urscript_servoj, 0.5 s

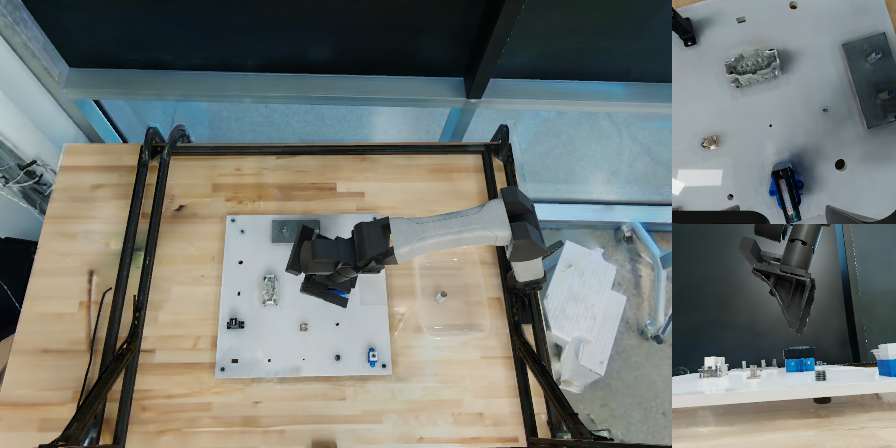R joints 5 115 100 -54 7 19, 433 32 112, 38 -10 -92, -25 -97 0, 74. Camera 454 310 1070, -2 -40 -92, -100 0 2
servoj([0.0928, 2.0030, 1.7502, -0.9410, 0.1305, 0.3230])
rq_move(0)

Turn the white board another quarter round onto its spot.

servoj([0.0951, 2.2414, 2.0959, -1.4037, 0.3418, 1.4577])
